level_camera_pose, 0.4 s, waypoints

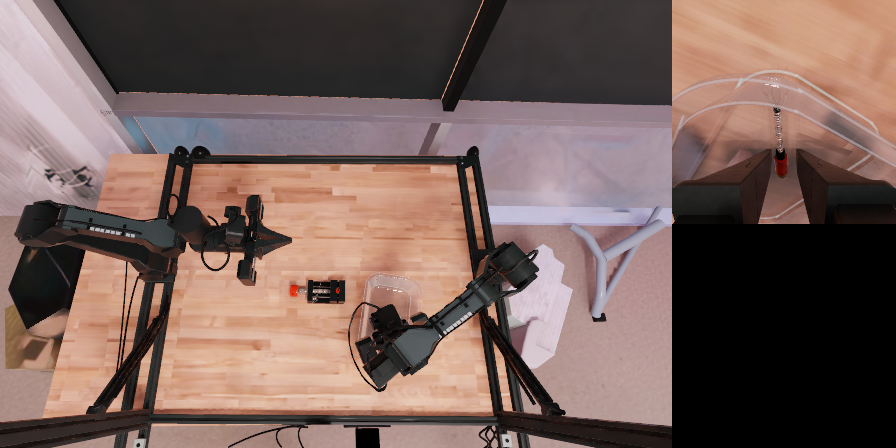R 179 1039 141, -8 95 30, -92 5 -40, 19. Camera 1055, 4 92 40, 100 -4 0
R545760285492595530408505460019

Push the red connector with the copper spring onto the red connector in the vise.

R545760285492595530409505460000
